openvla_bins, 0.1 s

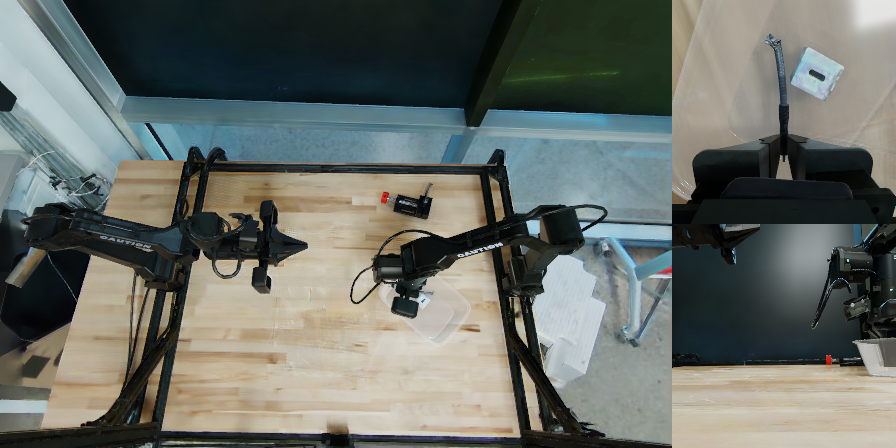R 185 168 1042, -3 41 91, -28 87 -40, 5. Camera 1041, 0 -43 -91

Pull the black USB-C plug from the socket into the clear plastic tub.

128 128 129 128 128 128 0
